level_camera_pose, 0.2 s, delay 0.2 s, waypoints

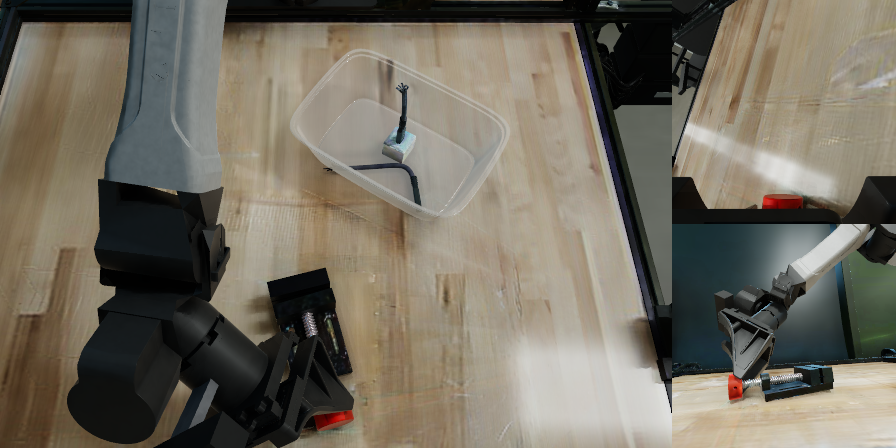R -8 558 100, 65 60 -47, -74 63 -23, 42. Camera 584, 0 89 45, 100 0 0
R498639275565560453426563477042

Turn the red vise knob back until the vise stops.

R499639274566558453427564476042
